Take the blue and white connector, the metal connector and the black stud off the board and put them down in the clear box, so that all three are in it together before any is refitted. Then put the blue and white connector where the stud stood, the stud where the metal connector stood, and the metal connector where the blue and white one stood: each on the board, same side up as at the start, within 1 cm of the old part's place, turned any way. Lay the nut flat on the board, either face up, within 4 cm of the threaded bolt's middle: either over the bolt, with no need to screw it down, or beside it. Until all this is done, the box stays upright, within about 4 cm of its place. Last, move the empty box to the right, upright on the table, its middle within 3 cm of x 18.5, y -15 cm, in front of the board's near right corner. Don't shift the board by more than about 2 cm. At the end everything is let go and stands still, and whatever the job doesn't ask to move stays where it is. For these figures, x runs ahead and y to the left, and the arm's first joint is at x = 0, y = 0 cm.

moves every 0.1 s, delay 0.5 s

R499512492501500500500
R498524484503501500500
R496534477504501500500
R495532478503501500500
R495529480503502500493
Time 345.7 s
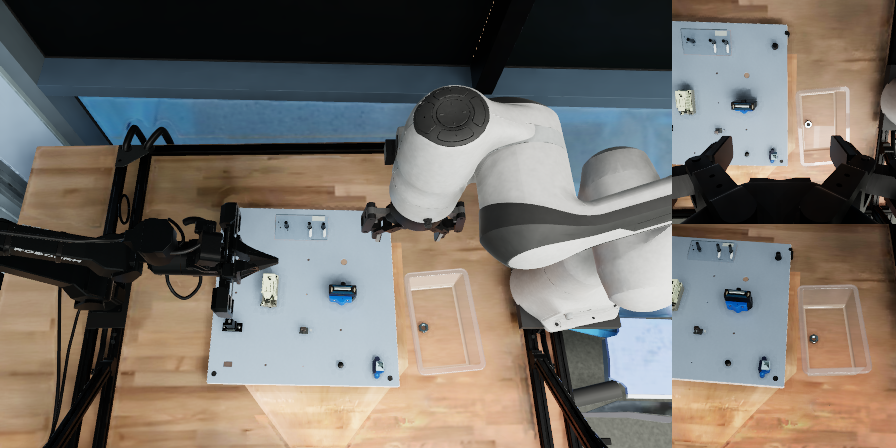C567 R527689326501600502600499501085e644604327

R496529480503502500493
R496530478503501501488
R496530479503501501492
R496530480503501500488
R496530480504501500493
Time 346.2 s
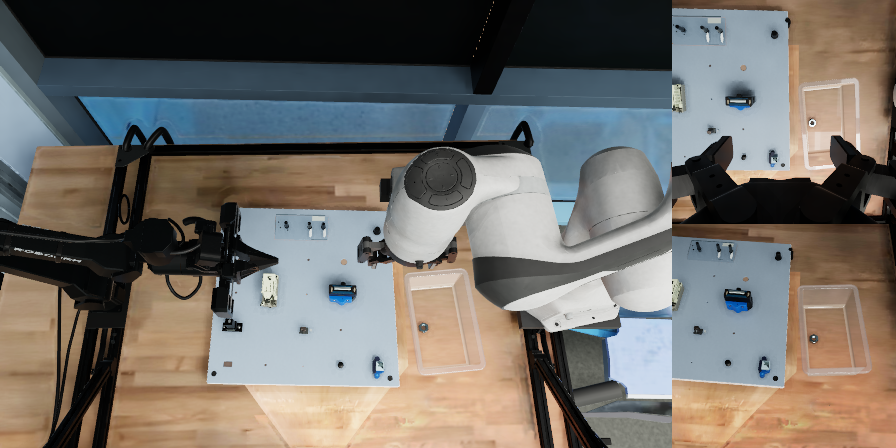C567 R526703317502600508600498499082e637602325

R495529480504501500488
R495529480504501501493
R494529480503502501488
R494530481503502500493
R495529481504501500485
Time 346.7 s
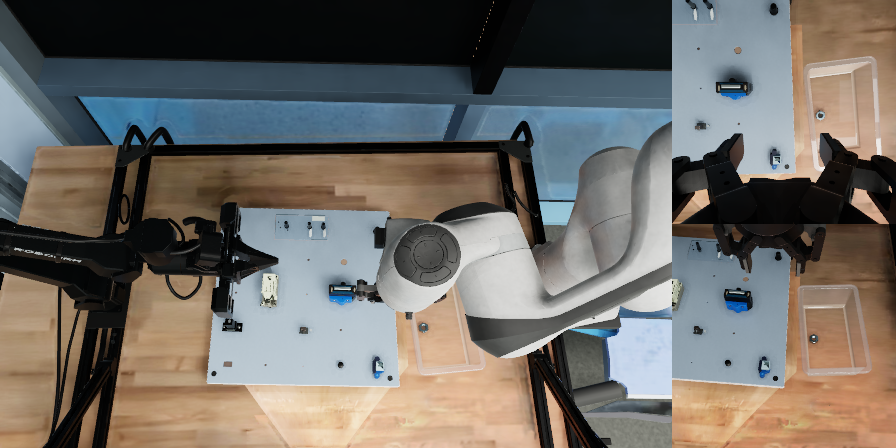C567 R525719306502599513600499498063e624598322

R494529480504501500491
R496517488502501501493
R496515490502501500500
R496514491
R498520486503500500500
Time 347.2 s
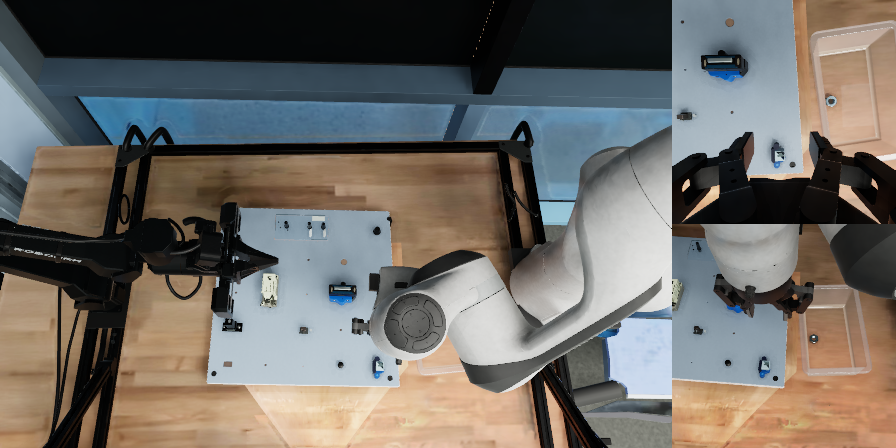C567 R523734296502598519600499495048e607597319

R497513492
R496507496
R498506494
R499510493501501500500
R499509493
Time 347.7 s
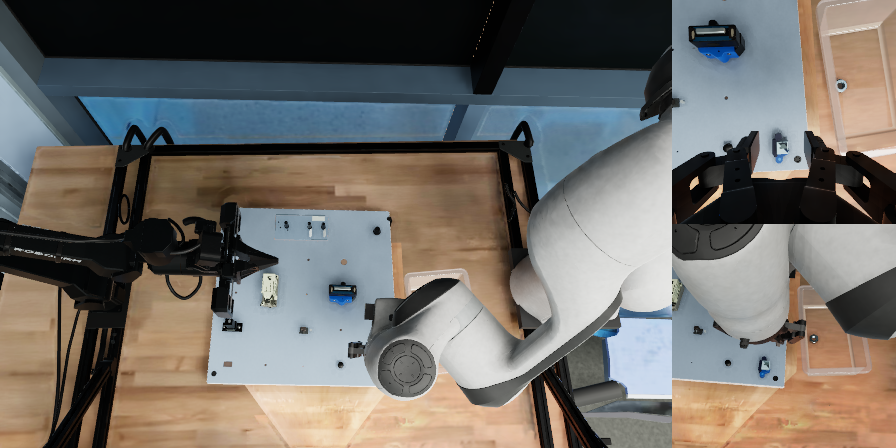C567 R522744289503597523600499494040e593599318

R497506495
R498505496501500501500
R499507496
R499507495
R498504497
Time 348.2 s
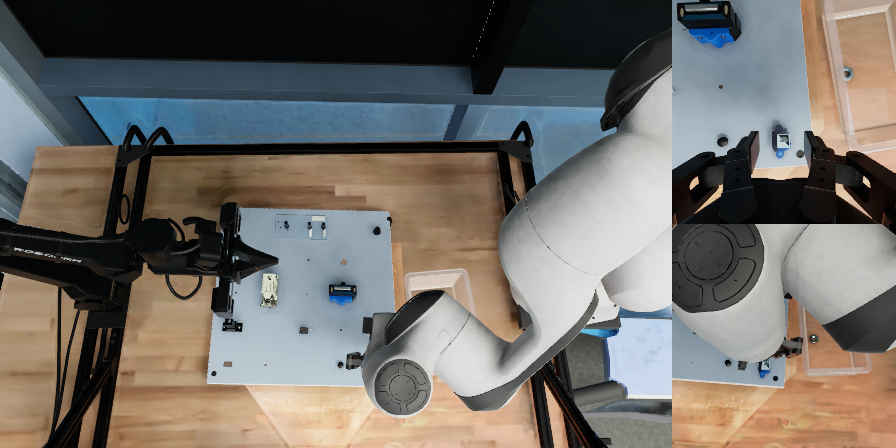C567 R521748287502597524600499493040e585601317

R498501499
hold
hold
hold
R500509500
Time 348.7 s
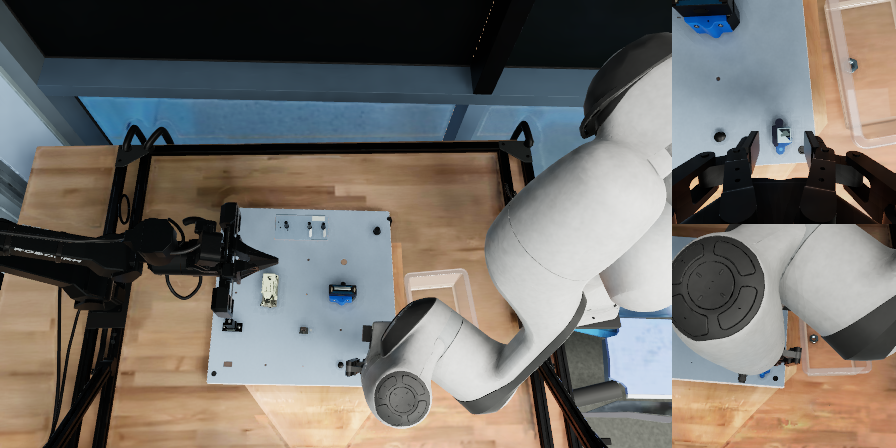C567 R521751285502597525600500493040e581602317

R500515499501499500500
R500519498
R499514498
R499507499
R500506499
R499507499
R499509500
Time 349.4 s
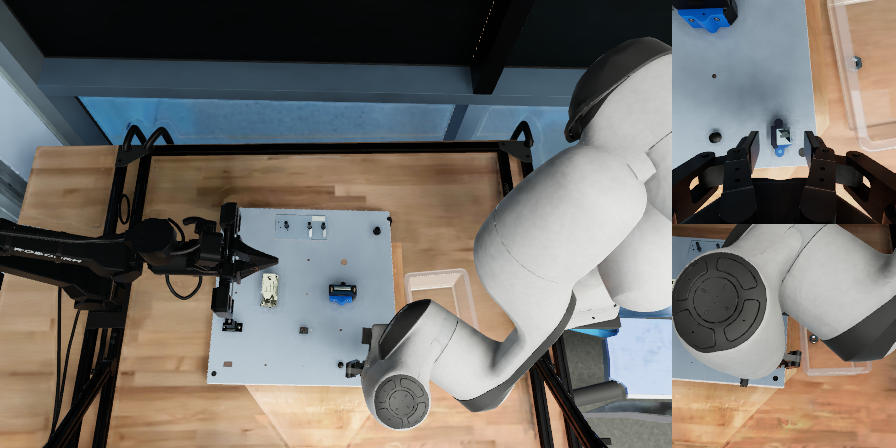C567 R522756285502597526600500494040e577604317

R498509500
R499507499
R499504498
R499502499
R499500500500500500460
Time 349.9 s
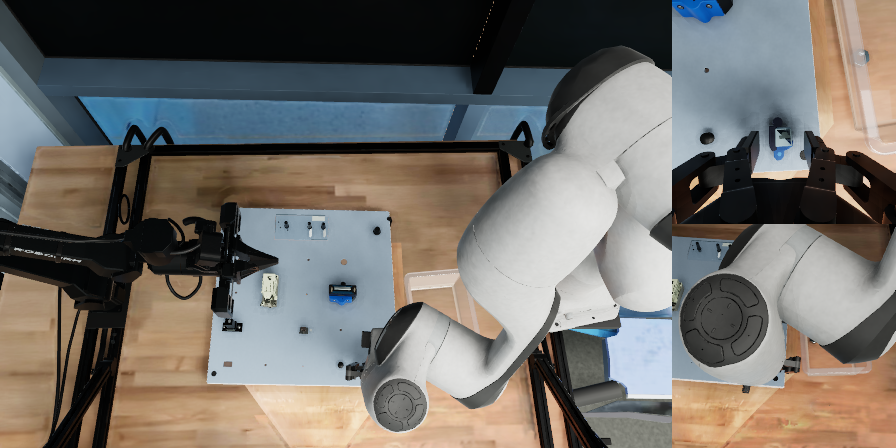C567 R522760285502597526600500494040e573606316

R499501500500500500460
R500501499500499500463
R500501499500499500472
R499500499499500500478
R499500499499500500478
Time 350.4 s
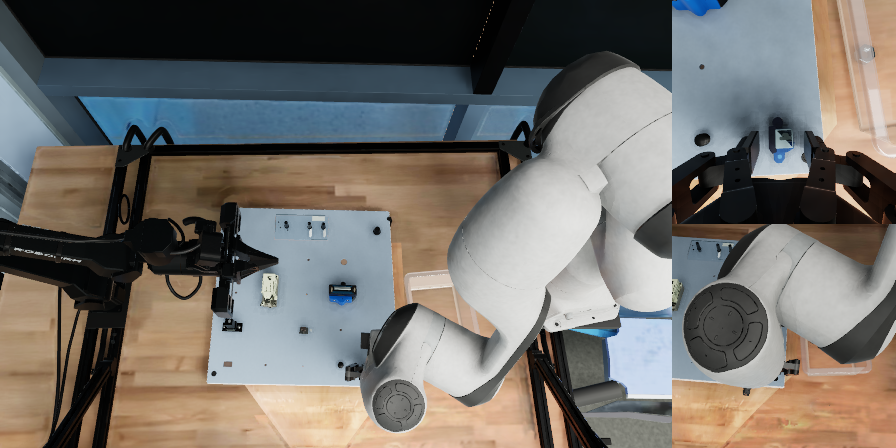C567 R521761285502596526600500494032e571607316

R499492499499500500478
R499483499
R508471504499508500490
R518465510500515500490
R528476515499517500490
R529485516499517500490
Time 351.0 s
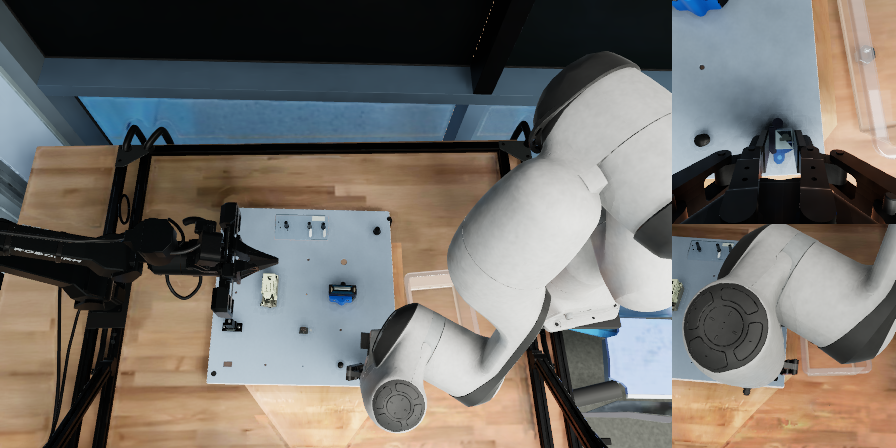C567 R521760285502597525600500494022e576605316

R532494517499518500490
R531495516499518500490
R532497516499517500490
R532499516499518499490
R531502516500518500490
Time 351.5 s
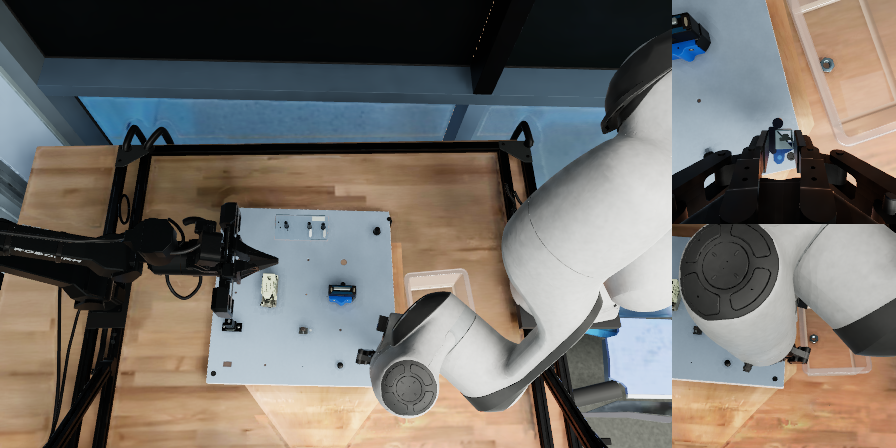C567 R531749290508597523594500467022e591600317

R530505516500517500490
R529512515501517500490
R527517514500517499490
R520523511501515499490
R514525508500513499490
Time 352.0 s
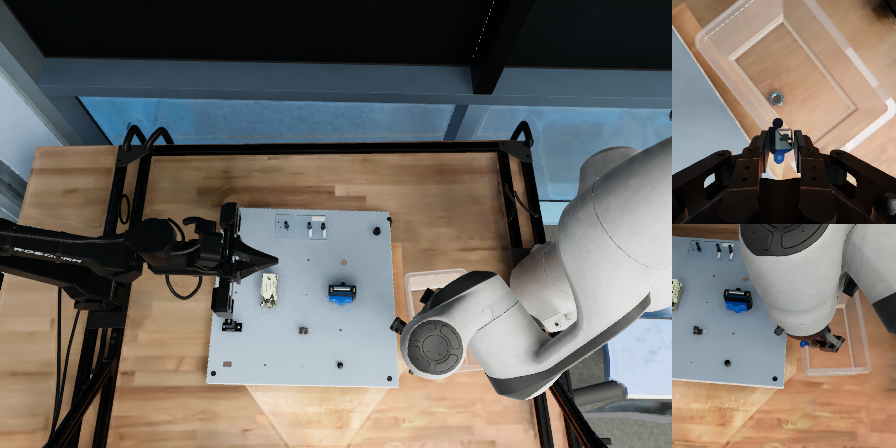C567 R545748297514597519580500441022e602597317

R507519505501508499490
R504515503501506500490
R501513502501506500490
R502515501500505500490
R501512502500504499490
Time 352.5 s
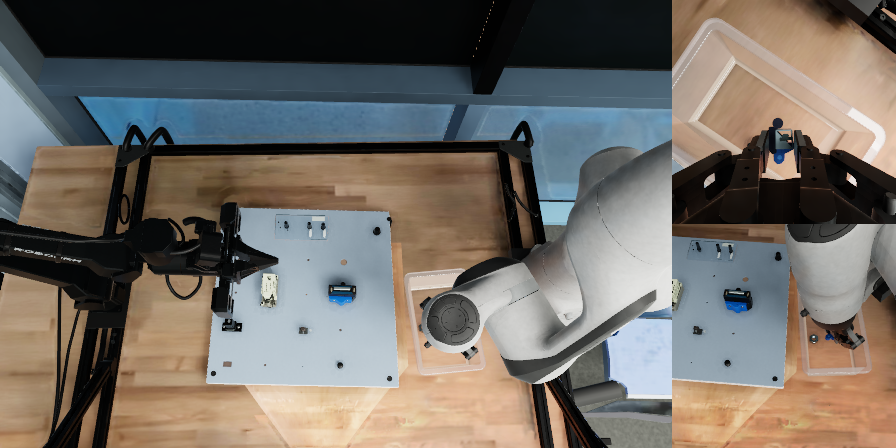C567 R556757303520597515560500420022e601598318

R500508502501503500490
R501504501
R501505501
R501506501
R501508500
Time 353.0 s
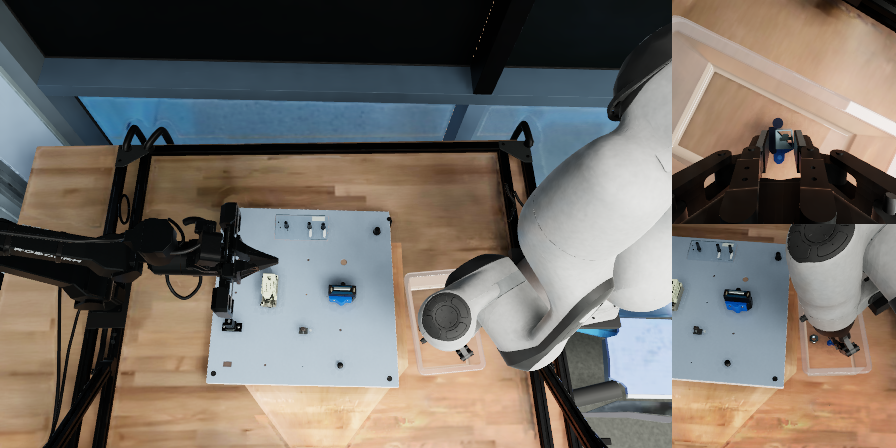C567 R558765304523597513552500414022e586600320

R501507500
R500503500
R500501501
R500500501501500500515
R501500501500500500515
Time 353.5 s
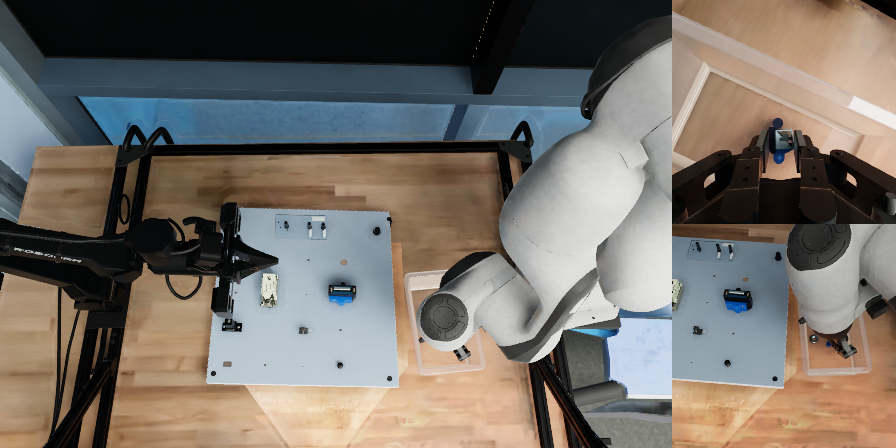C567 R558767304523596513551500414022e581602321

R501500500500500500515
R501500500500500500508
hold
hold
hold
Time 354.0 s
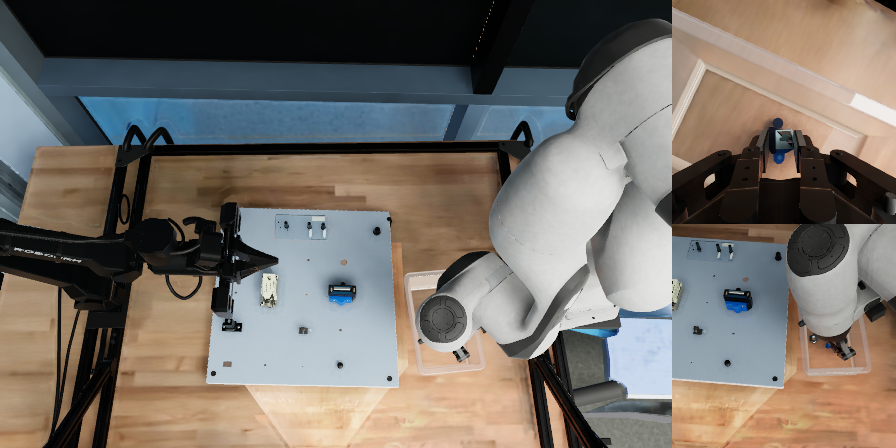C567 R558768304522597514551500414033e579603321

hold
R500489500
R500478500
R494463501501497500500
R489456501501495500500
R475461499500490500500
R466469498500486500500
R463484500500486499500
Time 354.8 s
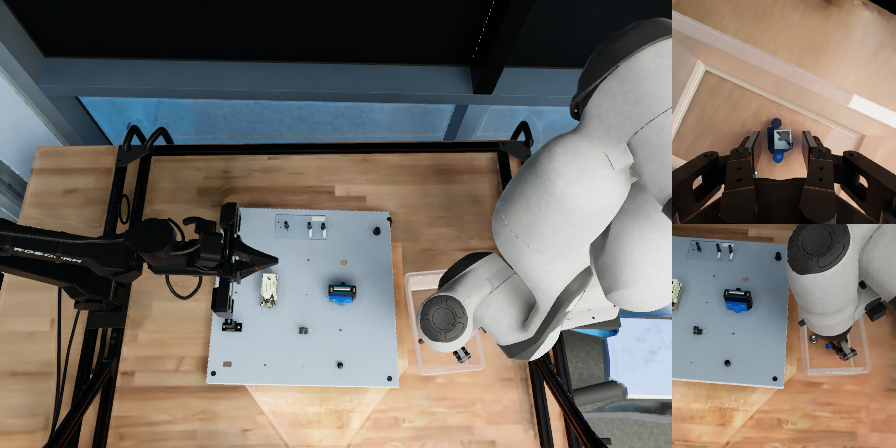C567 R558765304522597513551500414037e585601320

R465490501501487499500
R467494501501487500500
R466494499502487500500
R465496500502487499495
R464498500502487499495
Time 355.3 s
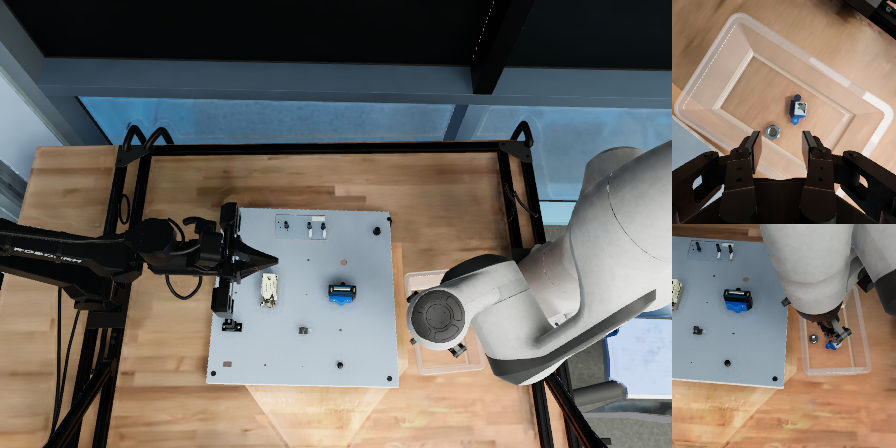C567 R545747304518597518566501425037e605597317

R464500501502487499500
R465500501502486500500
R464500500502486499500
R464501500502487499500
R464501501503487499500
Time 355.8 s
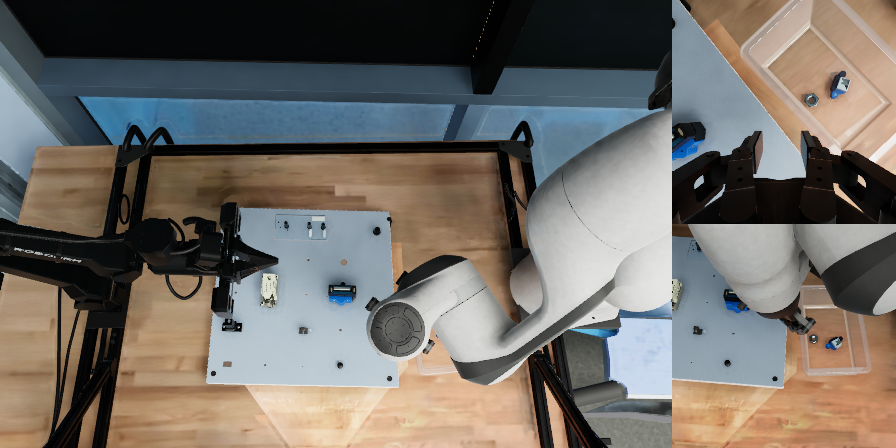C567 R525745303513596524584502445031e592599320

R464501501503486499500
R465500500503487498495
R464500499503487498495
R478500500502492499500
R482500500502494500500
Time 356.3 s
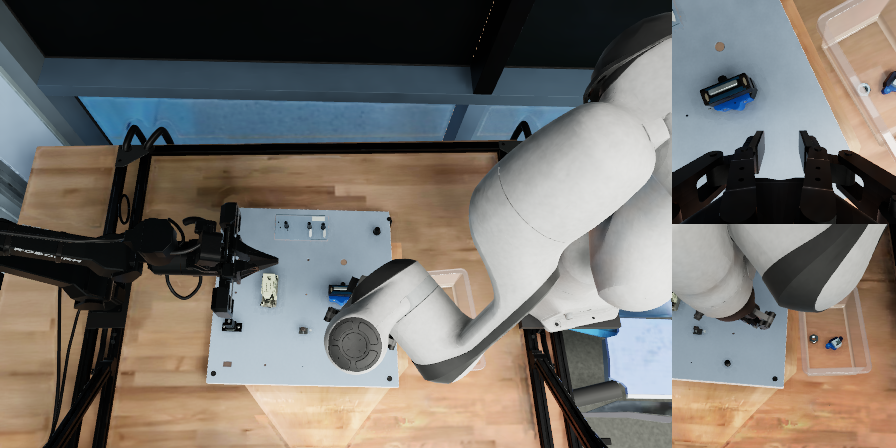C567 R507746303507595530595503468031e579603322

R482499501502493499500
R477500500503492499500
R485501501502495499500
R490503500501496500500
R491503500501496500500
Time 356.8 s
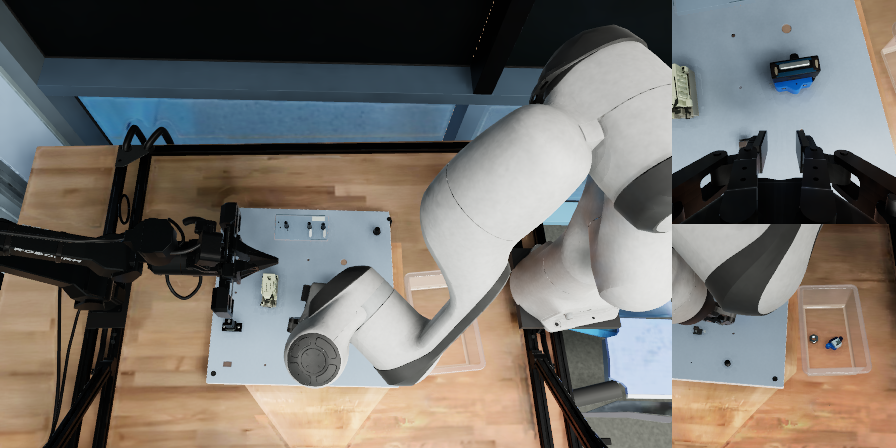C567 R495746303503594534599502486027e569607323

R489504500501497500500
R491505501501498499500
R493503501501497499500
R492502501502497500500
R492503500501497500500
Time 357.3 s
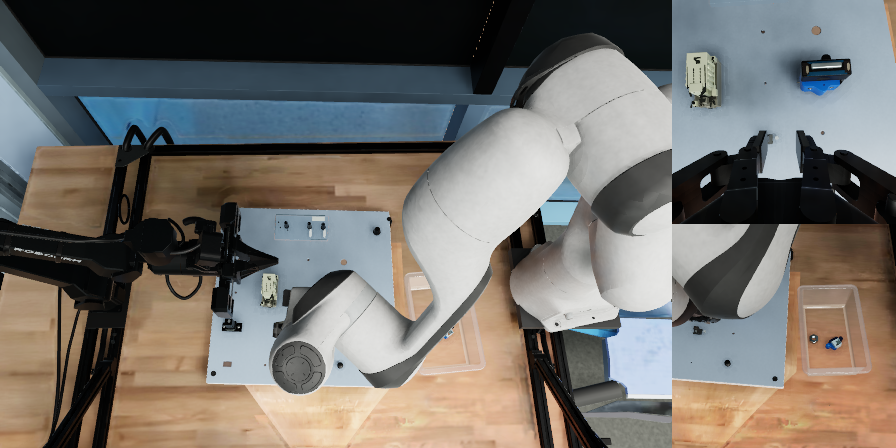C567 R488747303501593536600501494027e565610323

R494502500
R496501501
R498499501
hold
hold
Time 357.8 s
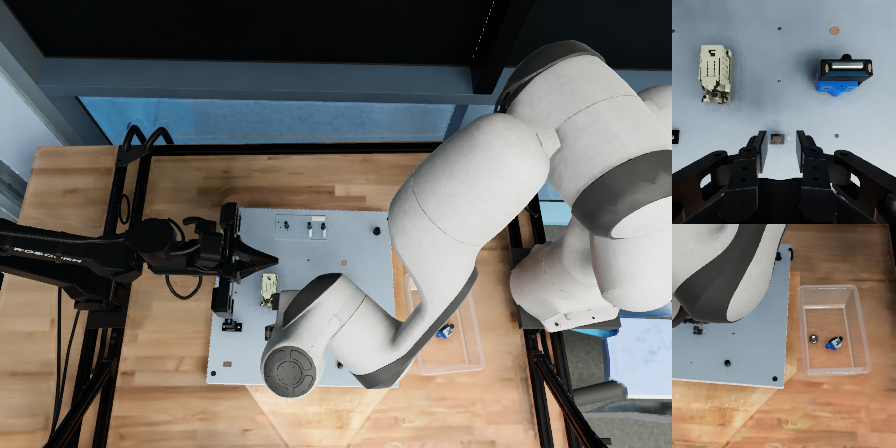C567 R485749303500593537600500499027e563612323

hold
R499508500
R500515499501501500500
R500519499
R498514499
R498507500
R499506500
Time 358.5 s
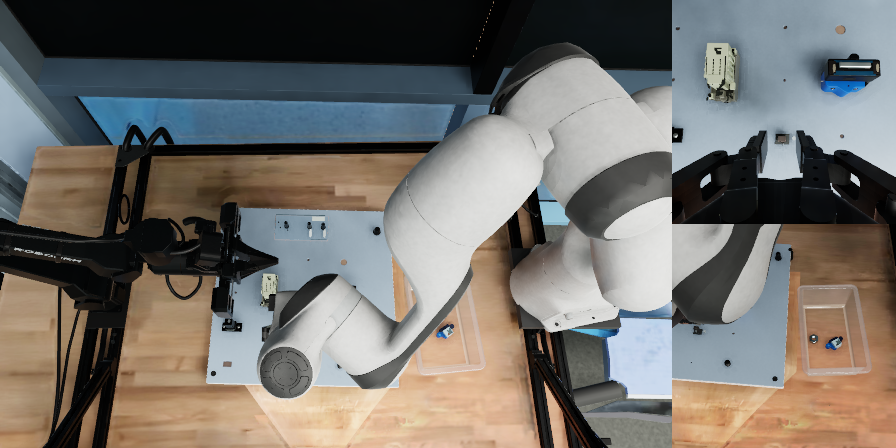C567 R484751303501593537600500499027e560613323

R499507500
R499508500
R499507500
R499507499
R499504499500501500473
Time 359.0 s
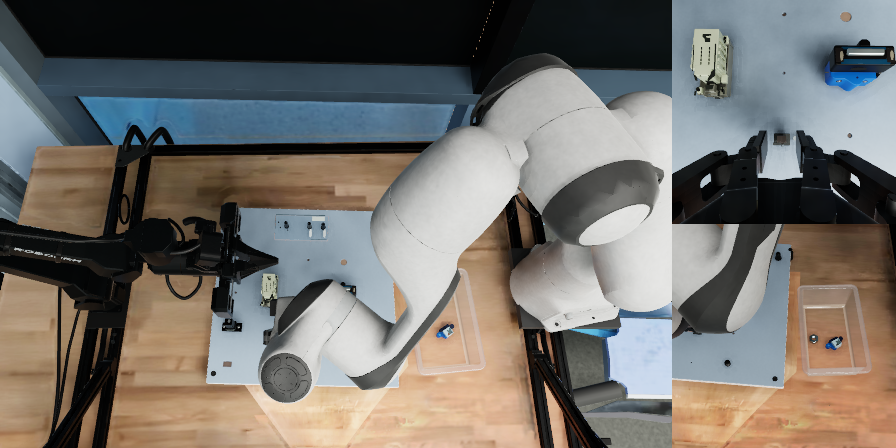C567 R484757303501593538600500498027e557616323

R499502500500501500473
R499500501500500500477
R500500500500500500486
R500500500500500500490
R500500500500500500490
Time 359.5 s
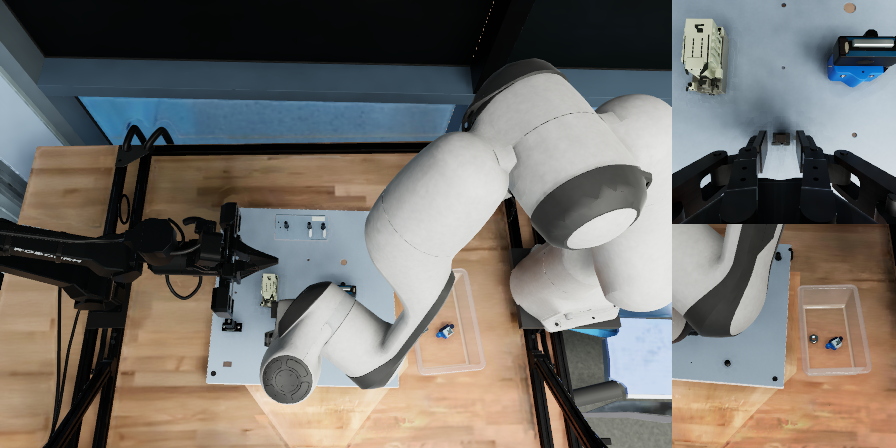C567 R484760303501593538600500498018e555618322

R500491500500500500490
R500483500
R513477503499505501490
R526477506498510501490
R538488508497512500490
R536492507497512500490
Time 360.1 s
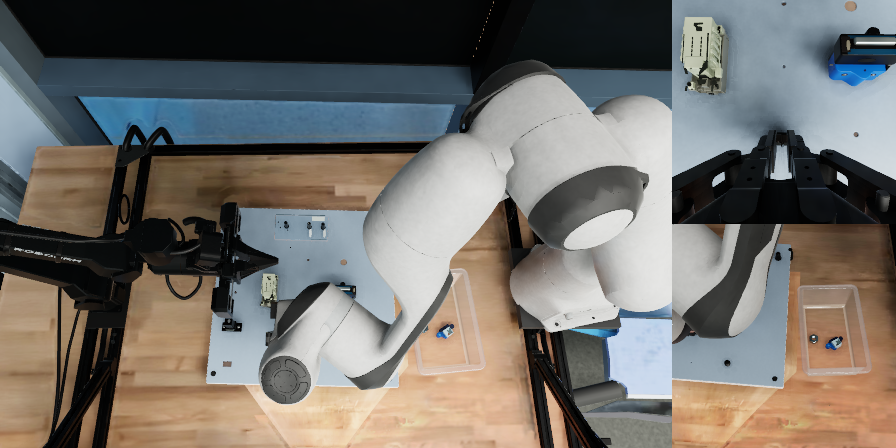C567 R484759303501593538600499498010e557616322

R535495507498511500490
R535494507499511500490
R535494508499512500490
R536494507498512500490
R535494507498512500490
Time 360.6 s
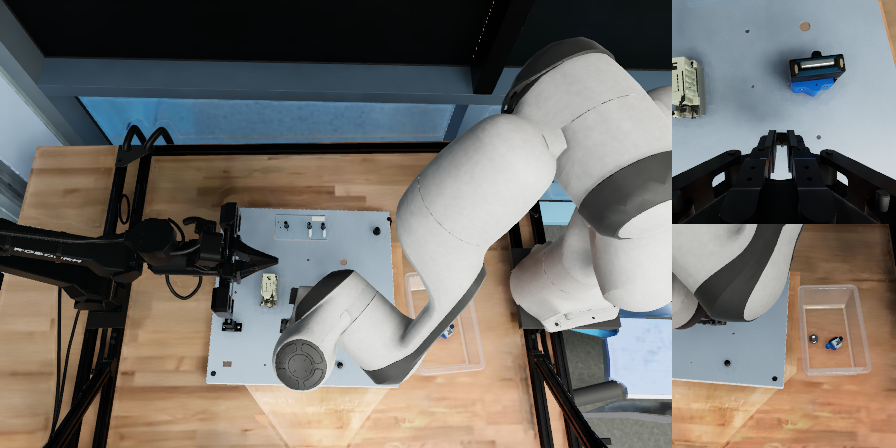C567 R495751305506594535598500482010e567609323

R536494508499512500490
R535495507499512500490
R536495507499511500490
R536496507500511500490
R536497508500512500490
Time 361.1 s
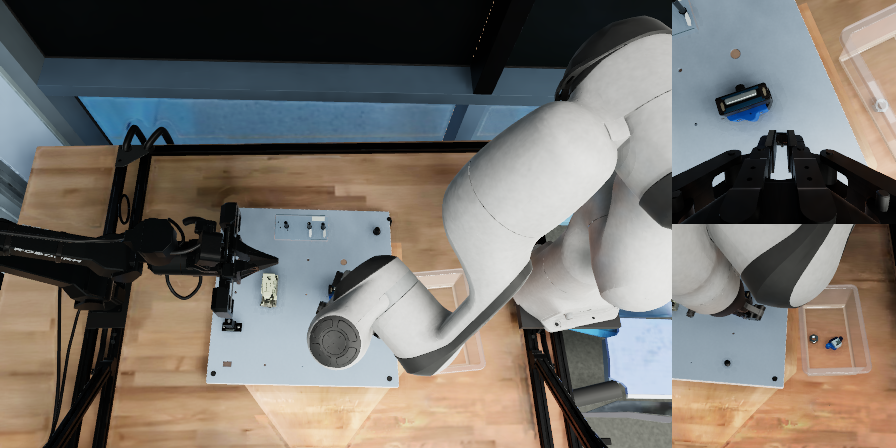C567 R513748309513594531592500461010e579603322

R535499507500512500490
R535500507500512499490
R535503507500512499490
R535506507500512499490
R534512508501511500490
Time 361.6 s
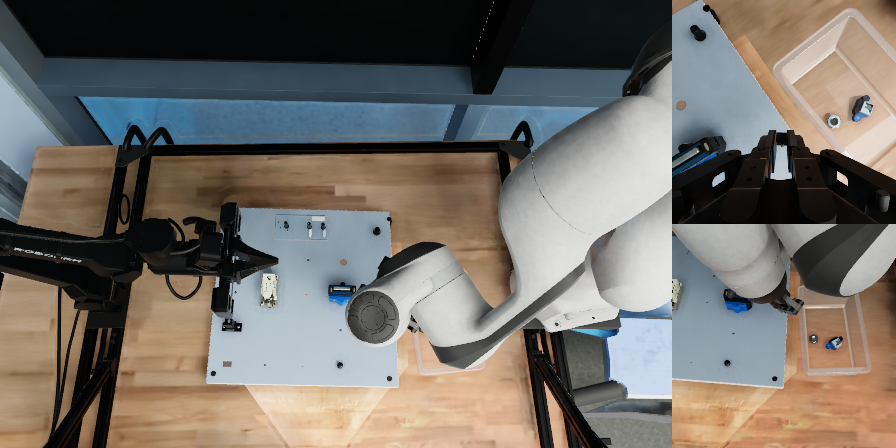C567 R532746313521594527580500440010e594598321

R532516507501511500490
R526523505501511499490
R519524504501509499490
R510519503500506499490
R505516502500504500490
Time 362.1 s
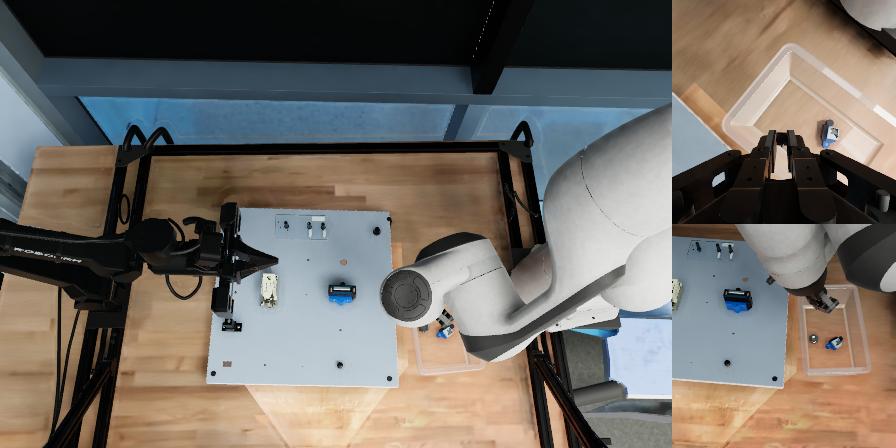C567 R550749317527594523565499424010e600597320

R503514501501504500490
R503517501501503499490
R501514501500503499490
R499510502
R501506501501501500490
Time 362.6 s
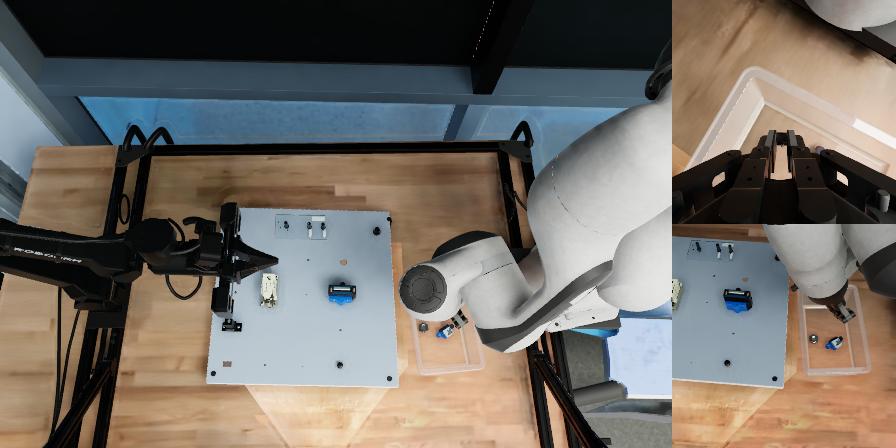C567 R557757319531593519555499416010e593598322

R501506500
R500507500
R500508500
R501508500
R499504500
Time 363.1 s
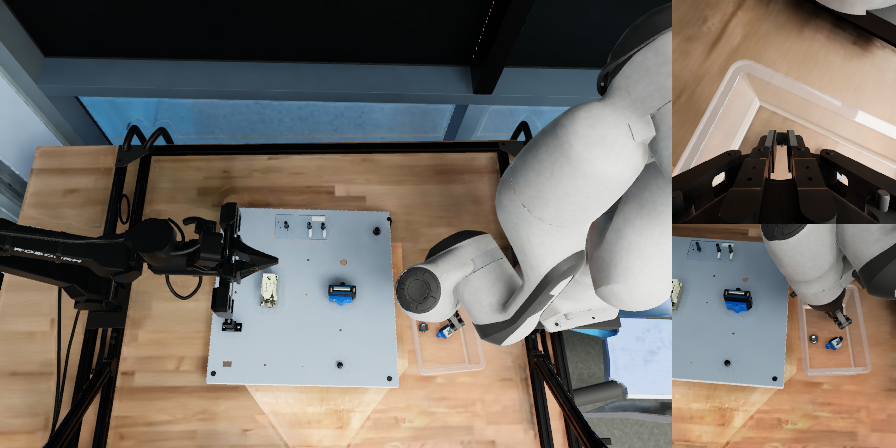C567 R558764319533592519551499414010e583601324

hold
R500501500500500500516
R501501500500500500516
R501501500500500500516
R500500500500500501507
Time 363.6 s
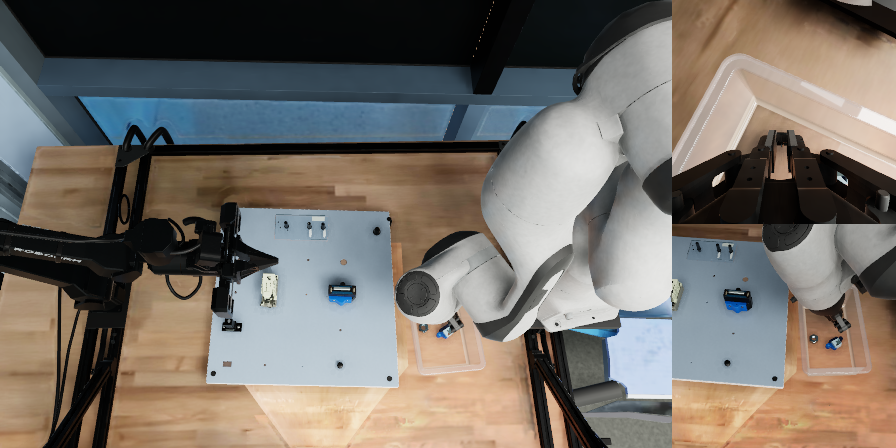C567 R558767319533592519551500414010e579602326

hold
hold
hold
hold
hold
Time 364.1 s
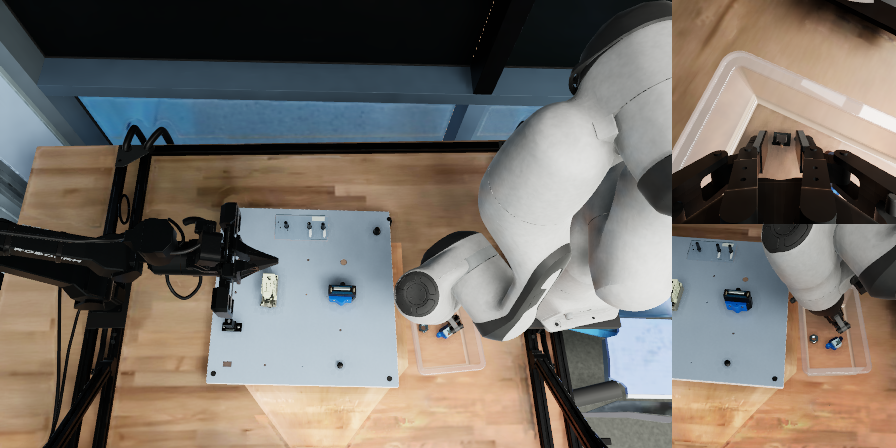C567 R558767319533593519551500414026e579603326

hold
R500489500
R500478500
R497462504499501501500
R495456507499503502500
R486462517498504502500
R479471524498503502500
R474486529498503502500
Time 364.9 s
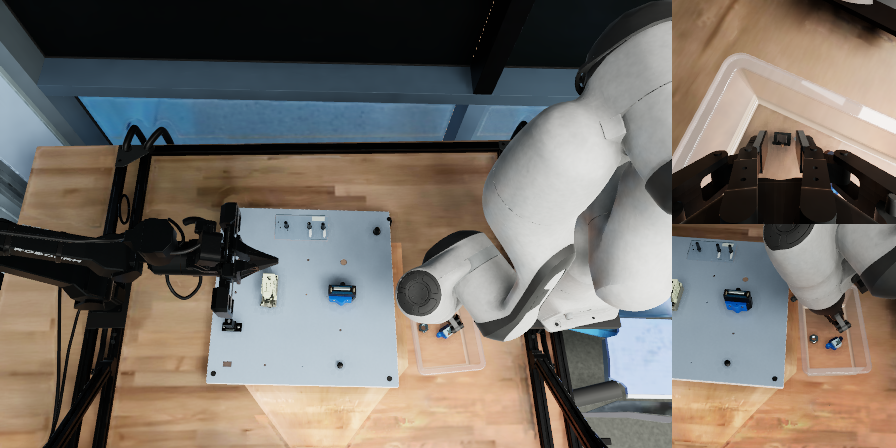C567 R558763319532593519551500414026e586601324

R475493529498503502500
R477500525499502502500
R476503525498503502500
R475505527499503502500
R476505526499502502500
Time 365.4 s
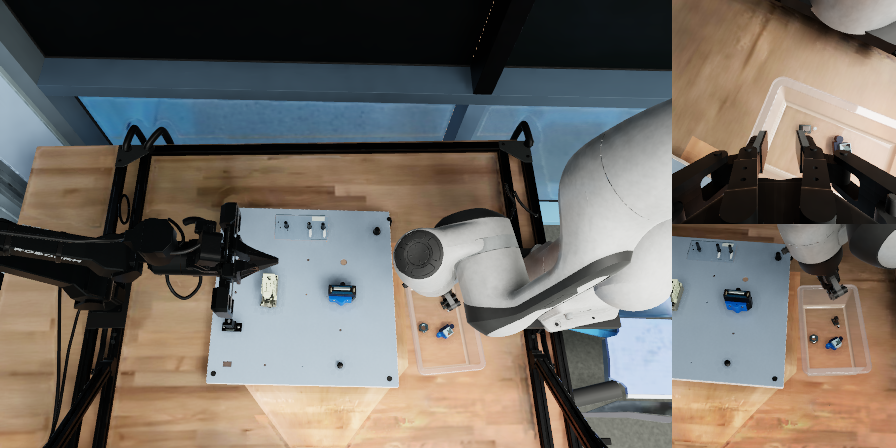C567 R548746330528595515545501411026e606597321

R476506526499502503500
R476506525498503503500
R485504516
R487503513
R487503512500501501500
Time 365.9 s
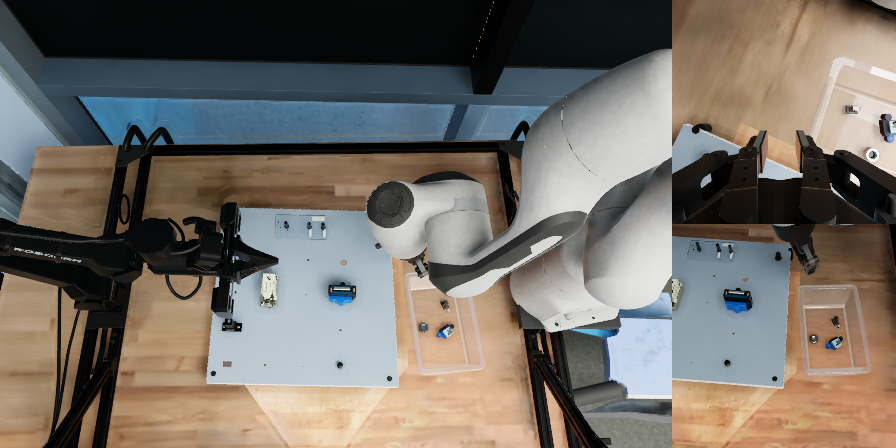C567 R538747342525596512541501409026e599597326

R485503516
R491504512499501501500
R493502507
R493502506499501501500
R492502508
